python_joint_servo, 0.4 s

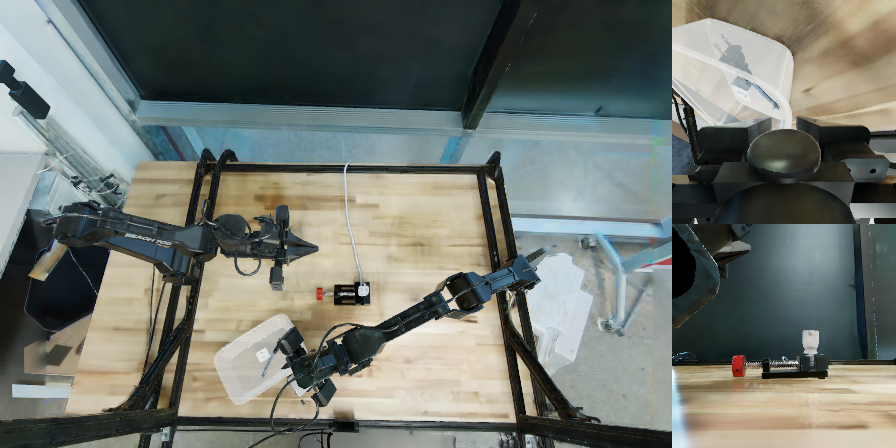R joints 26 147 123 -22 11 -24, 603 254 54, 70 14 -70, -55 73 -41, 25. Camera 482 298 1030, 1 -42 -91, -100 -2 0
arm.servo_j([0.449, 2.558, 2.138, -0.377, 0.184, -0.427])
arm.gripper.move(0.025)

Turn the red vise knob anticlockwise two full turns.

arm.servo_j([0.462, 2.424, 2.034, -0.408, 0.198, -0.412])
arm.gripper.move(0.034)
